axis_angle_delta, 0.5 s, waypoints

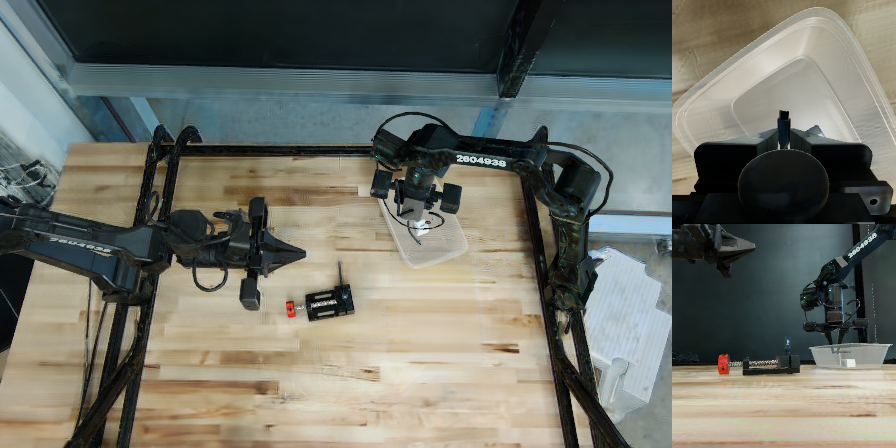R 313 -196 52, -1 1 -100, -97 23 1, 10. Camera 467 297 1029, 1 -42 -91, -100 -2 -1

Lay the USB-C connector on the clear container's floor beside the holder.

position: -0.1 0.1 -2.5; rotation: 0.03 0.97 -0.25 0.3; gripper: 0.2
